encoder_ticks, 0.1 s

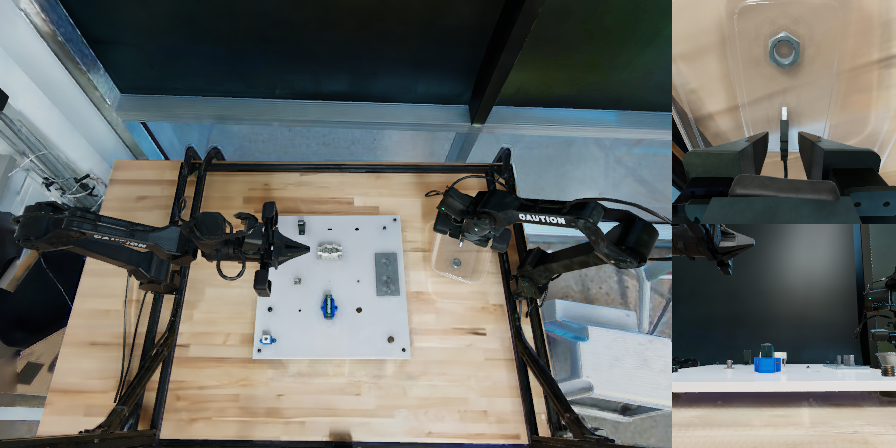R joints -37 74 32 -43 12 72, 130 -142 38, -7 -20 -98, 94 -34 0, 28. Camera 476 293 1050, 0 -42 -91, -100 0 0
1622,2894,2413,1563,2182,2867,28

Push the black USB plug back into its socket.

1618,2905,2404,1586,2181,2861,28
